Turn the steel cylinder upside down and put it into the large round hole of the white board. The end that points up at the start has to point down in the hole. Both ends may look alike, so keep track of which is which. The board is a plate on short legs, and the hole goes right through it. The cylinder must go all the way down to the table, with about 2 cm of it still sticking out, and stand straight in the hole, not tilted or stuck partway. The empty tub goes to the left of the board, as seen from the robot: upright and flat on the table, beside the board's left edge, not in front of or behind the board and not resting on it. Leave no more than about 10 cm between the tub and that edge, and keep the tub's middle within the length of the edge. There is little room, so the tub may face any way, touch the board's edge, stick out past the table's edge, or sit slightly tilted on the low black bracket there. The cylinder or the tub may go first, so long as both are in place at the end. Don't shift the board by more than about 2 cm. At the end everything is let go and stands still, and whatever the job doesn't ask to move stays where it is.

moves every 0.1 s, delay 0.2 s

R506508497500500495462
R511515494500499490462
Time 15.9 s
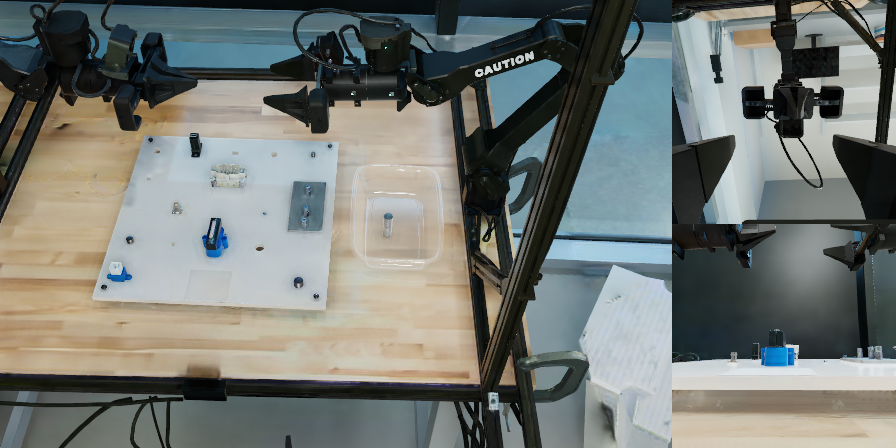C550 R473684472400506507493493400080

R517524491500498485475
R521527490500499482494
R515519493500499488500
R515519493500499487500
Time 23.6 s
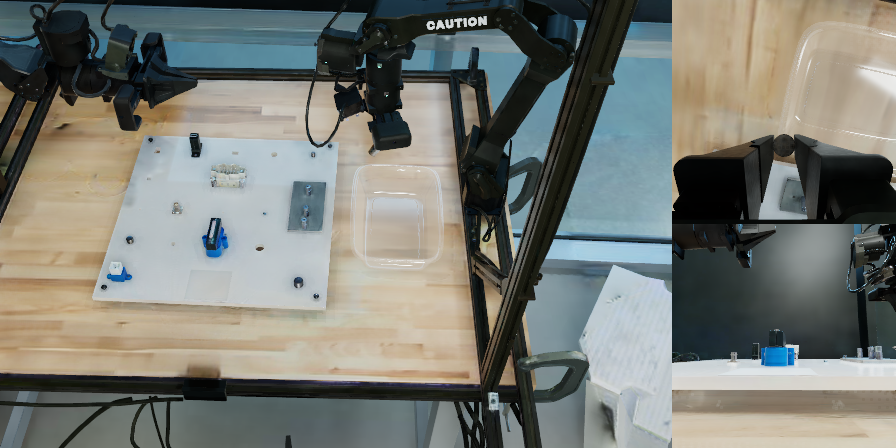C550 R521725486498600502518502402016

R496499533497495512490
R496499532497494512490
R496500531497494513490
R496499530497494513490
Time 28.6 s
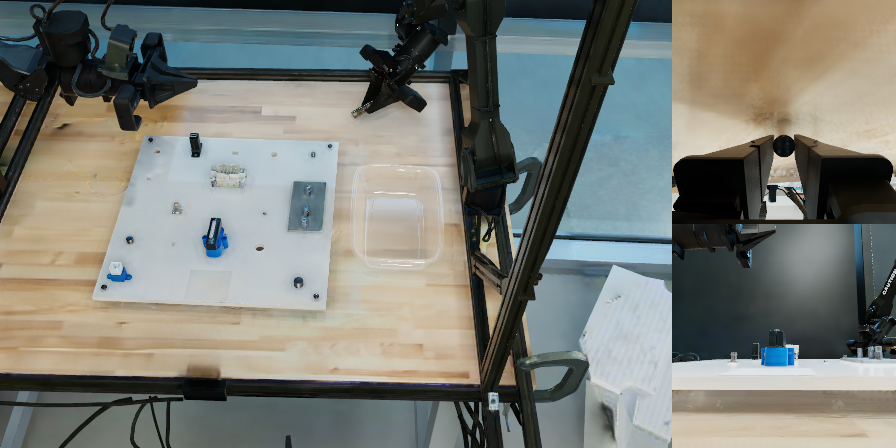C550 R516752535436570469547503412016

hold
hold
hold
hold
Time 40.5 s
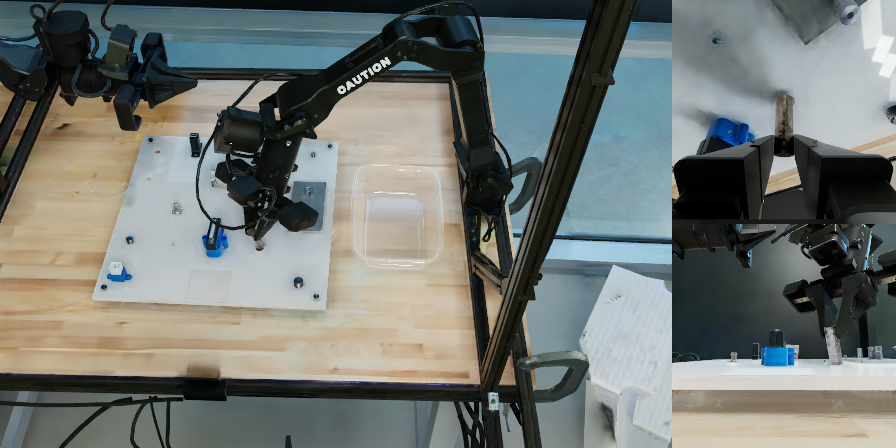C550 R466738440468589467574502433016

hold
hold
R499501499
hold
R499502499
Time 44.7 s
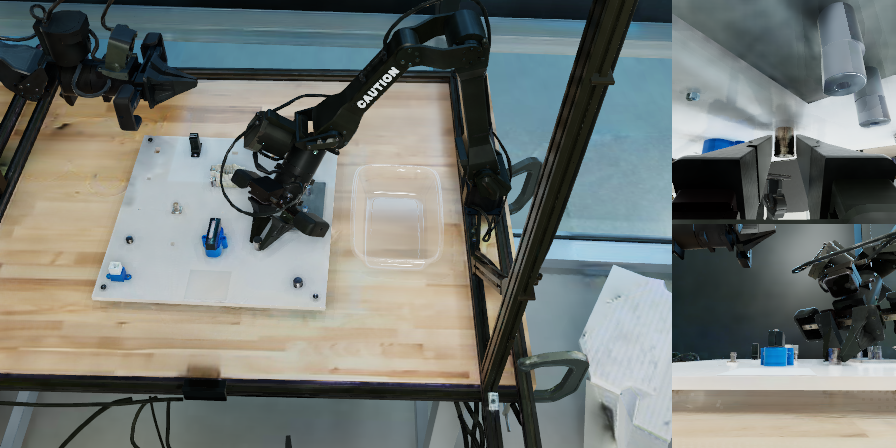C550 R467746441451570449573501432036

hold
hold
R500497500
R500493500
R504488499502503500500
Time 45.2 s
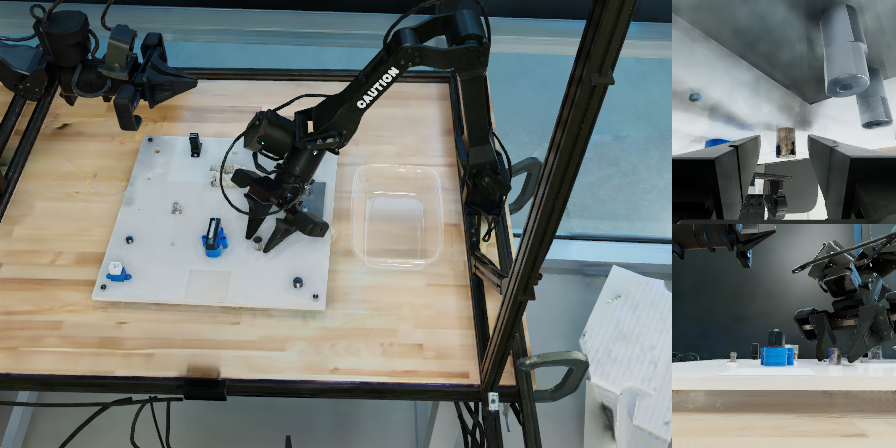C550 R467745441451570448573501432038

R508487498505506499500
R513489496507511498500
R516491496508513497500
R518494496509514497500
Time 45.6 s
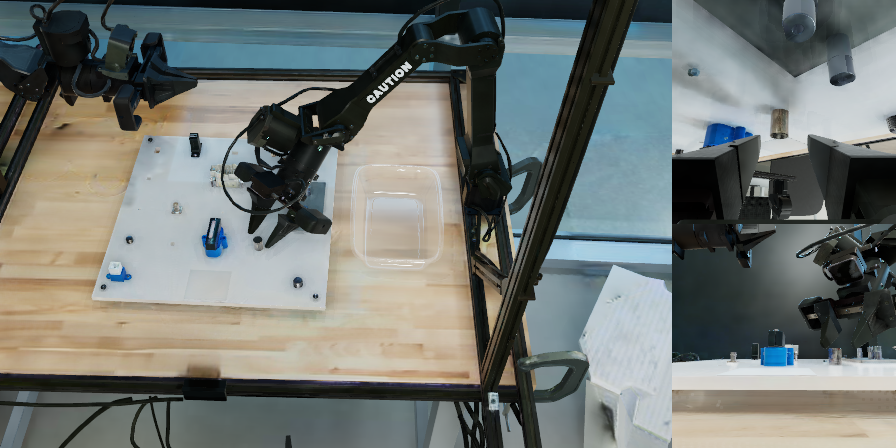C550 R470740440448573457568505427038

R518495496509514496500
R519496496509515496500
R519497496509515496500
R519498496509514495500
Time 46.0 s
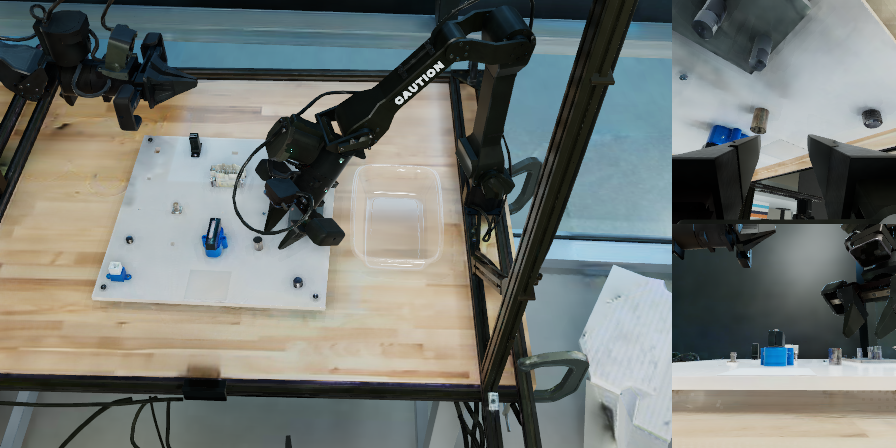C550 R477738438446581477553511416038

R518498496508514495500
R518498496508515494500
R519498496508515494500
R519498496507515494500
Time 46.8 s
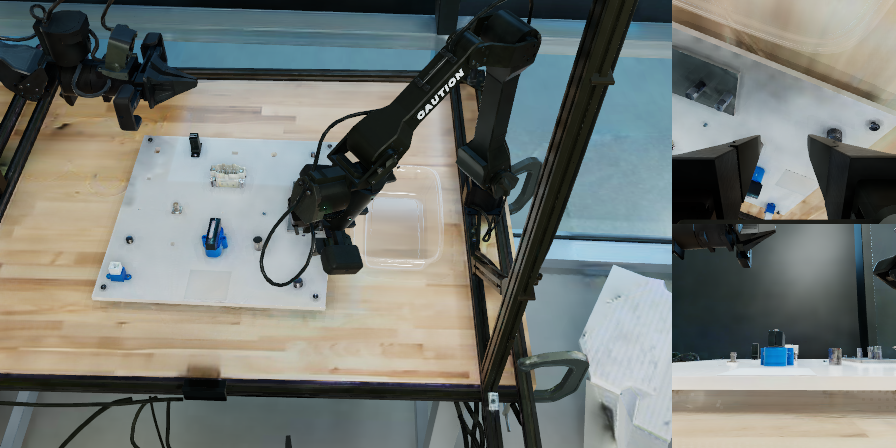C550 R491736434458589517519527405038

R517498496506516492500
R517498496506515492500
R517498496506516492500
R516498496504513493500
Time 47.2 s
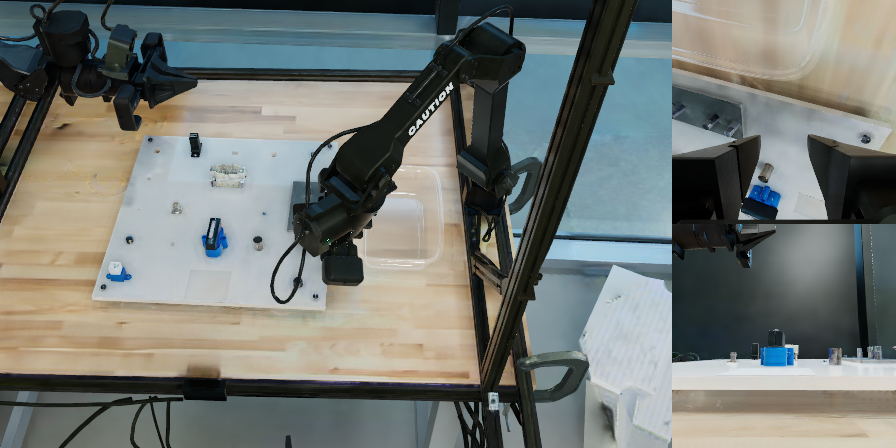C550 R498735432474591533501534406038

R516498496503511494500
R514499496502506497500
R513499496
R513500497
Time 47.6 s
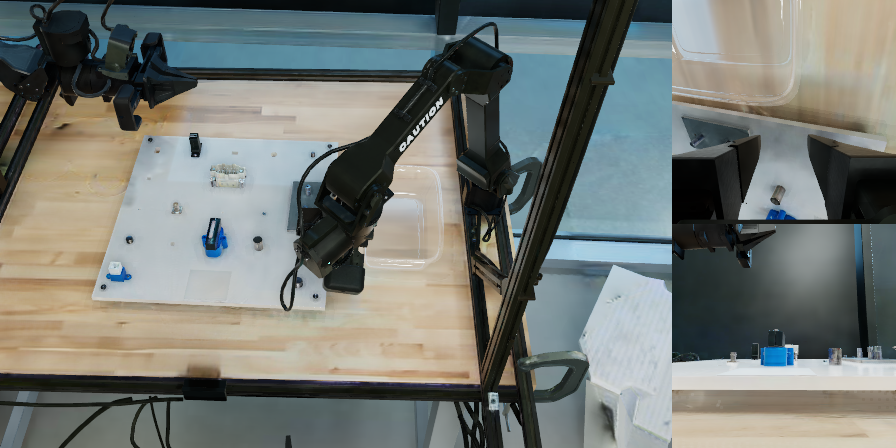C550 R504734431487590541488539409038

R512500496
R512500496
R512500497
R511499497
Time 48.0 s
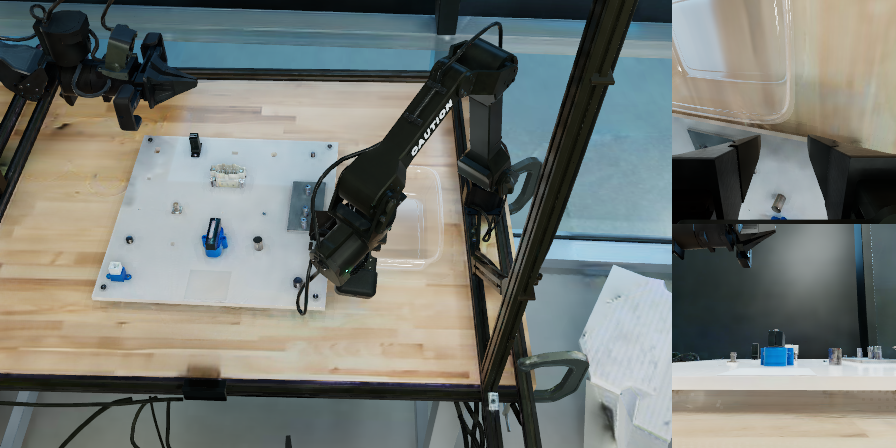C550 R509734429486590540489539409038

R511500497
R510500498
R510501498500499499500
R509502498
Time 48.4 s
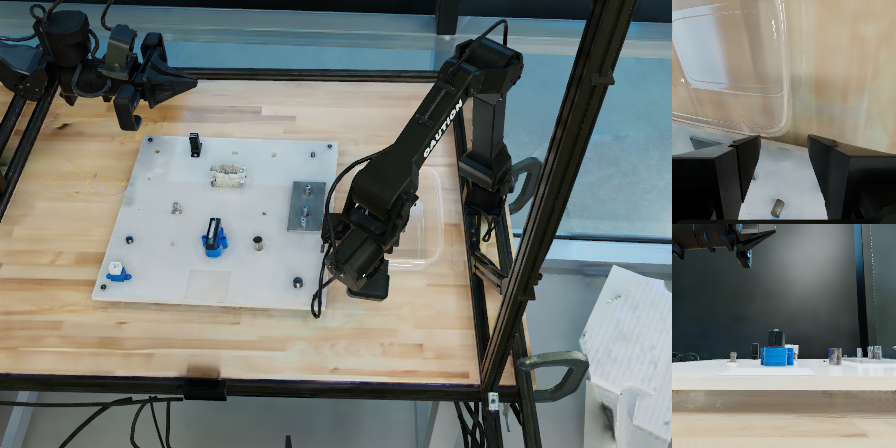C550 R514734428486590541489539409038

R508502498
R505501500
R504501500
R504503500
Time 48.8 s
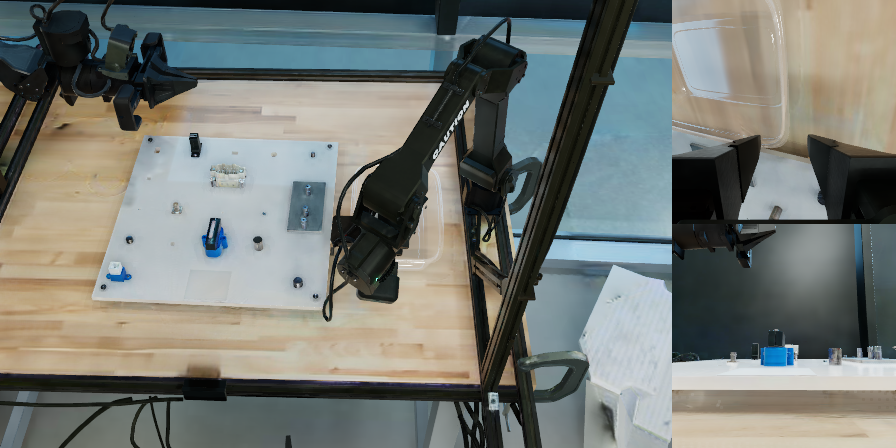C550 R516734427487590540490539409038

R503502500
R502502500
R502504501
R502504501
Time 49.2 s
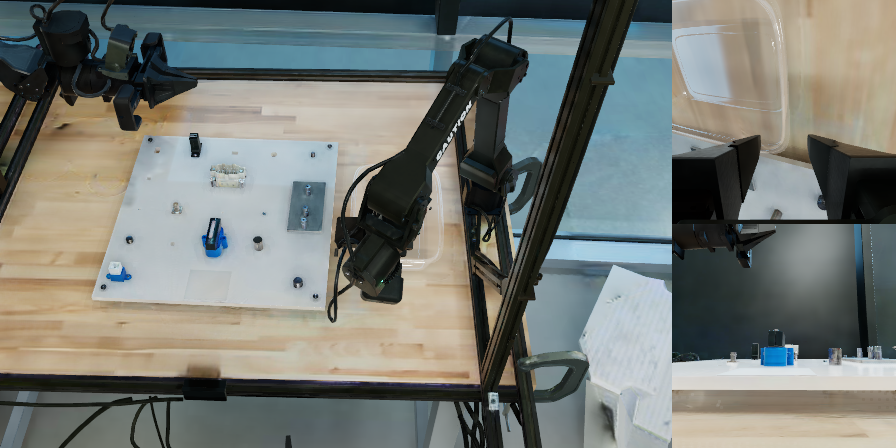C550 R517735427487590541490540409038

R501504501
R500502501
hold
hold
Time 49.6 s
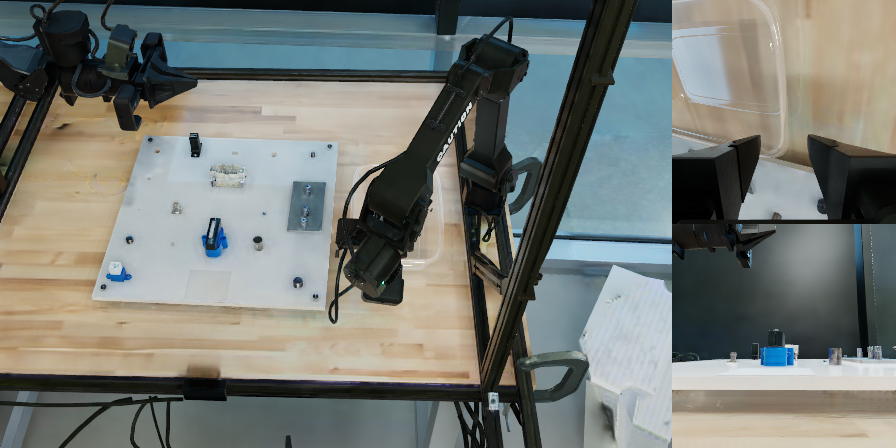C550 R518736428487590540489539409038

hold
R500506502
R501511504
R501510504
R501508503
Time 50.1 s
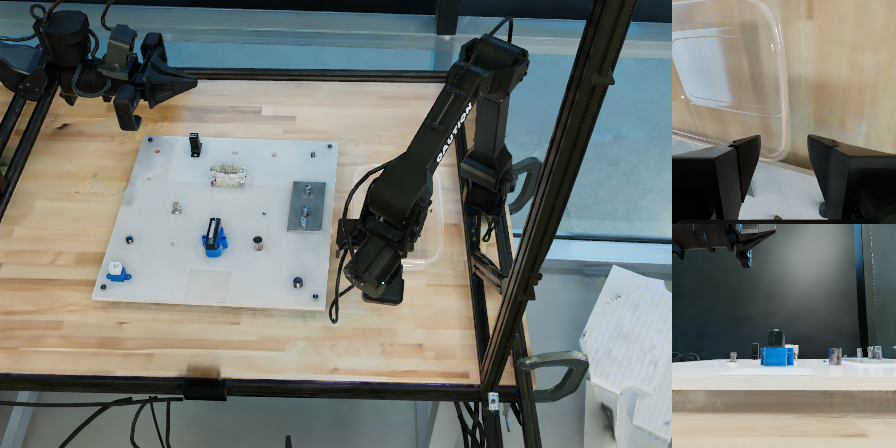C550 R518738429487590541489539409038

R501507503
R500507502
R500506502
R500505502
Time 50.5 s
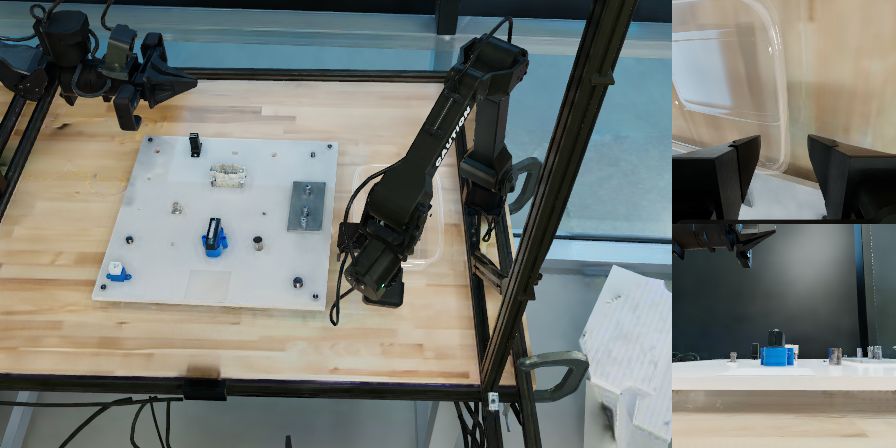C550 R518741429487591540489539409038

R500505502
R500505502
R501505502
R500503501500499500462
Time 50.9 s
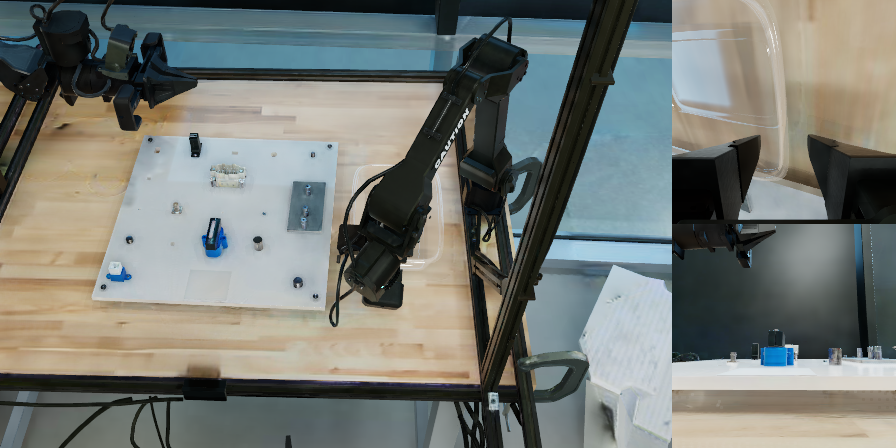C550 R518743430487591540489539409038

R500501501500499500462
R500500501500500500476
R501500500500500500495
R500500500500500500495
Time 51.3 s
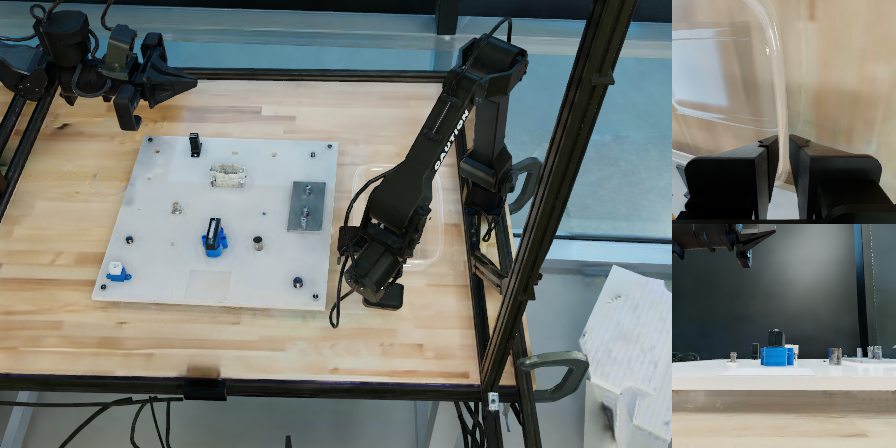C550 R518744430486591540490539408007

R500500501500500500495
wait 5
R500491500
R500483500
R499471496500495500495
R499465493500491500495
R498467483500485500495
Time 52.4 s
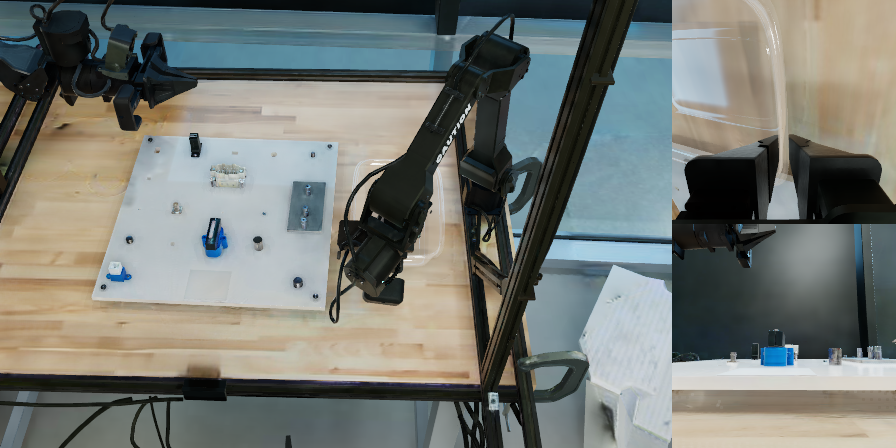C550 R518738430486591540491539408007

R496473475500481500495
R495482470500480500495
R495488467500480501495
R495494467500480501495
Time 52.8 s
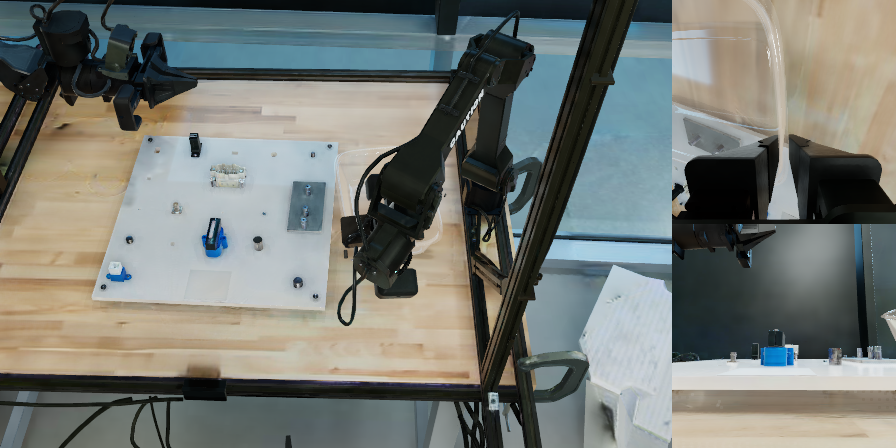C550 R517727421477591535514539409007

R495497467500479500495
R495498468500480500495
R495498468500480501495
R495499470500480501495
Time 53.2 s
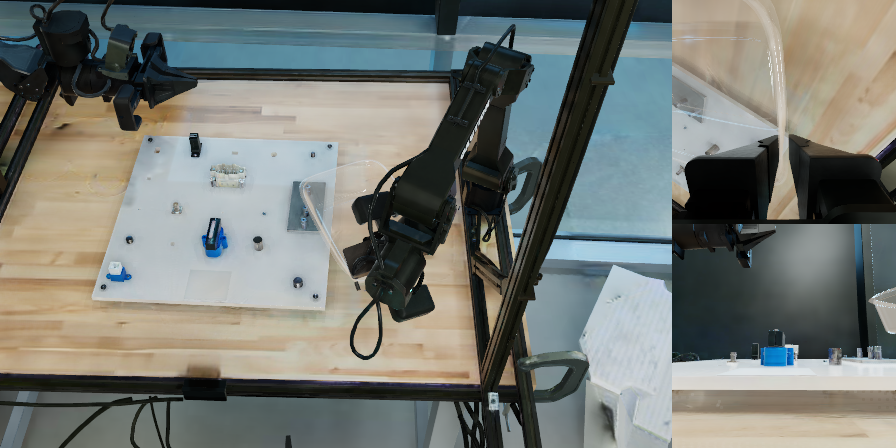C550 R515725409468591527539539416007

R495499471500480500495
R496500472500480500495
R496500473500480501495
R497503475500480501495
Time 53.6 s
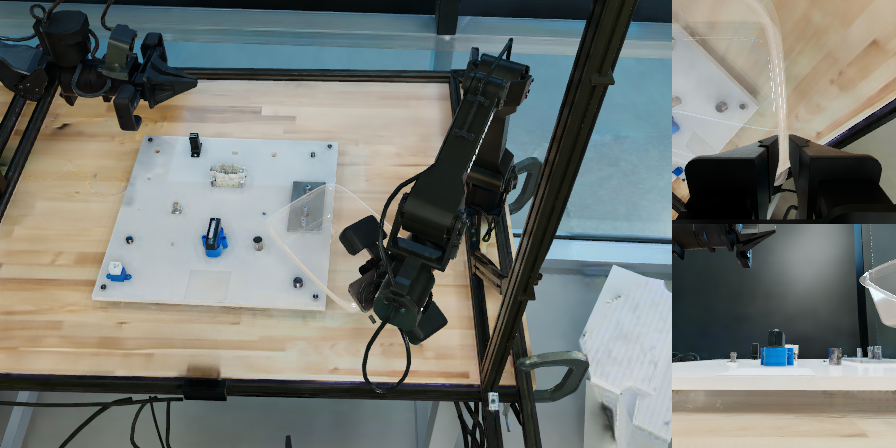C550 R513725397462591517560539430007

R496505476500480500495
R496507478500480500495
R497509480500480501495
R498512484501480501495
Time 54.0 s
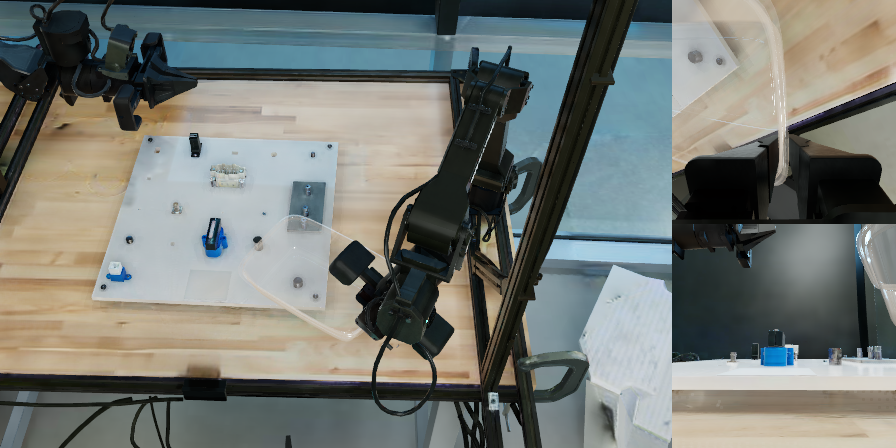C550 R511727388459591506577539450007

R498513486501480501495
R499514489500479500495
R499514491500480500495
R499514494500483501495
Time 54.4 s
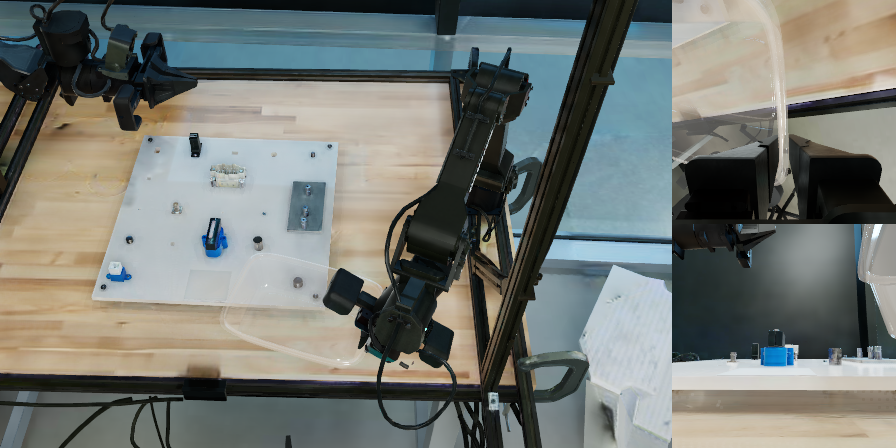C550 R510733383458591494588539474007

R500514496500486501495
R500512498500493500495
R500511499
R500506499
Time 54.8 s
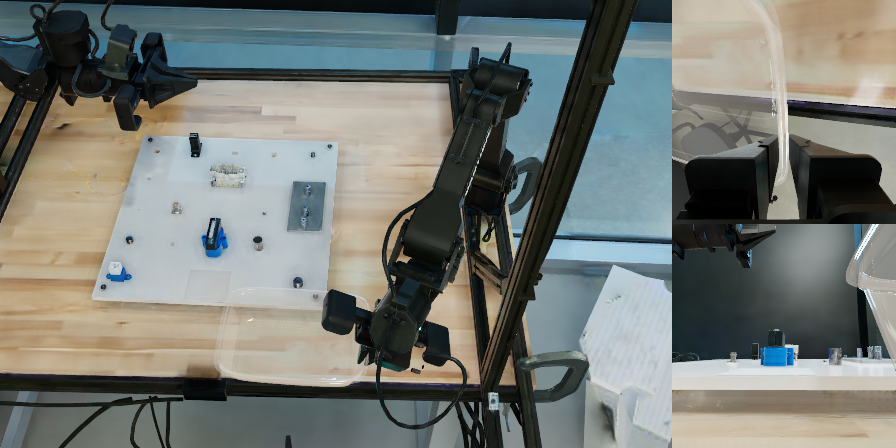C550 R510738381460591486592539492007

R500505499
R500505499
R500506500
R500505500
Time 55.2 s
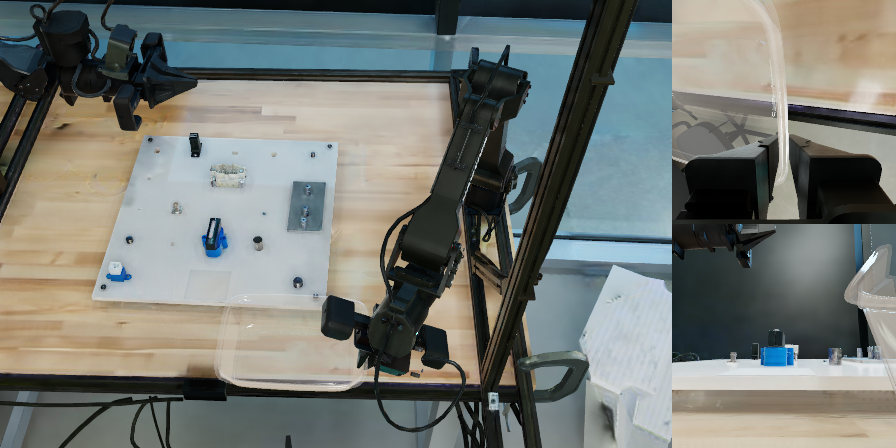C550 R510741381460591486592539491007

R500505499
R501504499
R500503499
R500503500
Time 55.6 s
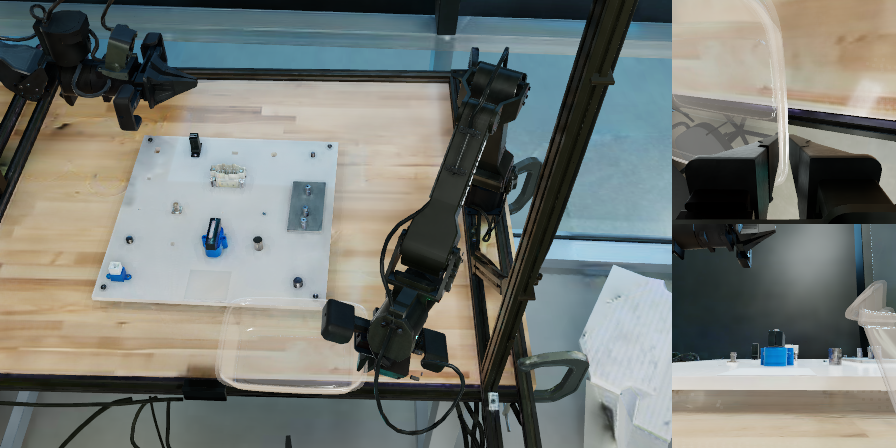C550 R510743381460591486592539491007

R500503500
hold
hold
hold
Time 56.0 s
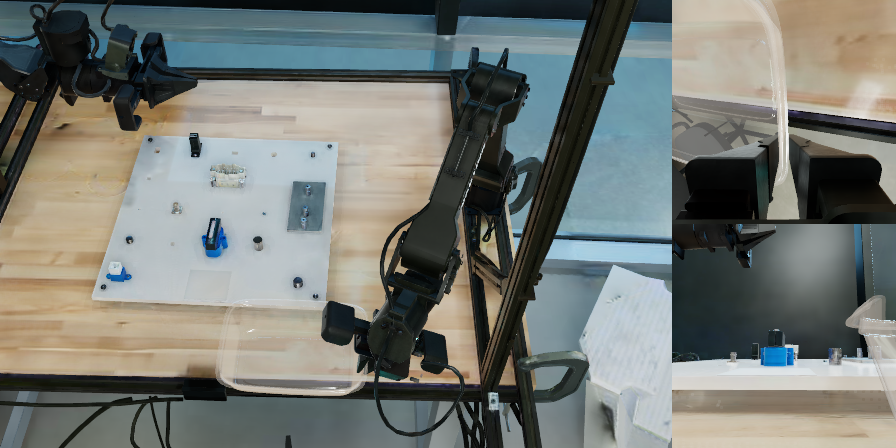C550 R510744381460591486592539491007

R500500500500500500520
R500500500500500500520
R500500500500500500515
hold
hold
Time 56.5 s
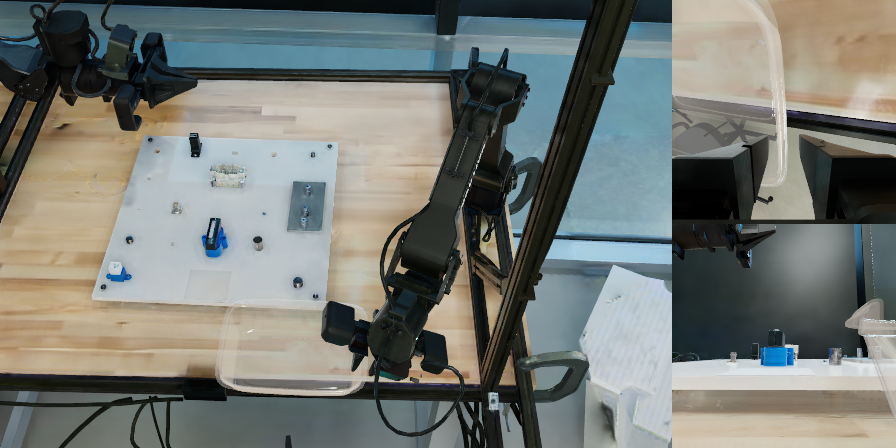C550 R510744381460591486592539491025

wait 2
R503491499
R506481499
R500470499
R491465500
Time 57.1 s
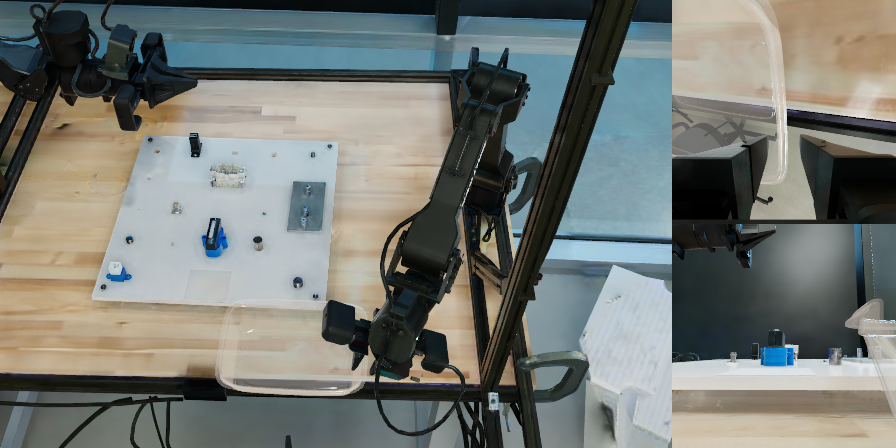C550 R511739381460591486592539491025

R483470501
R480477501
R481484501
R484487500
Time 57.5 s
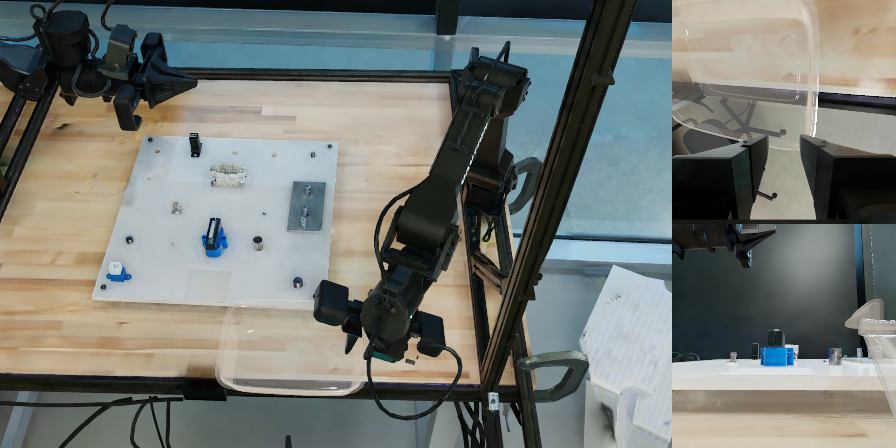C550 R505729381460590486591539490025

R491493500
R497497500
hold
hold
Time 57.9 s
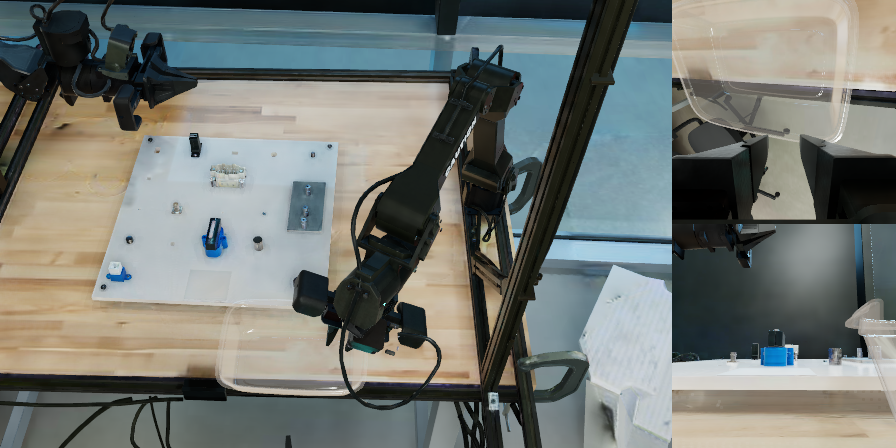C550 R501726381460591486592539491025

hold
hold
hold
hold
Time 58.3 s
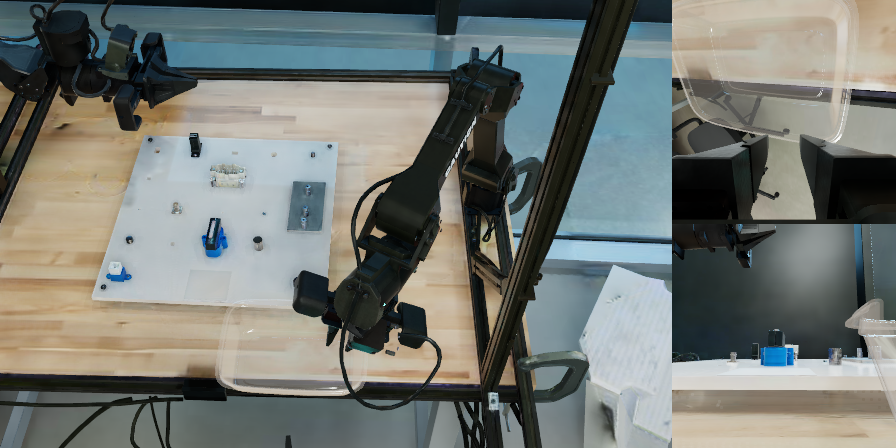C550 R501726381460591486592539491025

hold
hold
hold
hold
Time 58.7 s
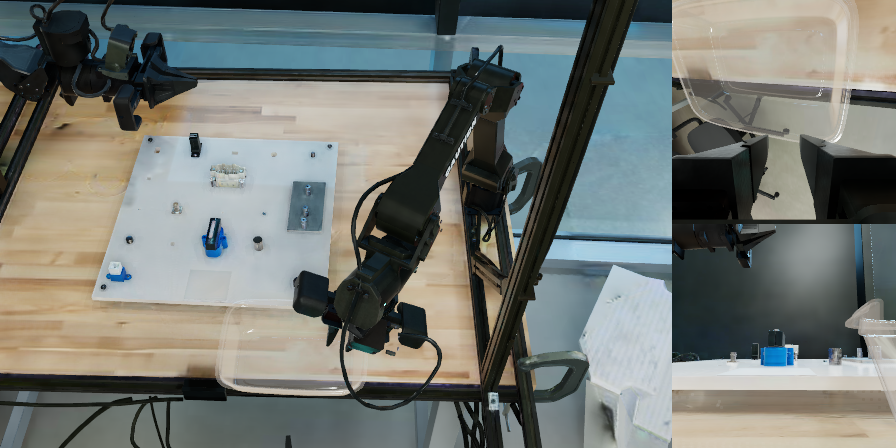C550 R501726381460591486592539491025

hold
hold
hold
hold
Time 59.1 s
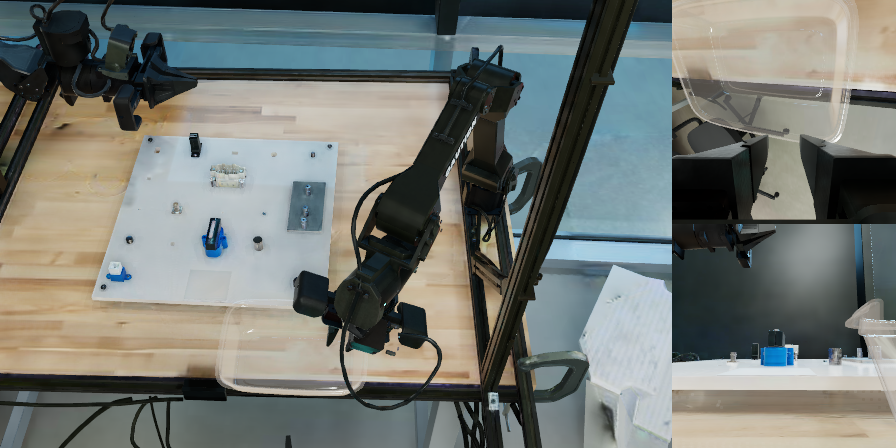C550 R501726381460591486592539491025

done
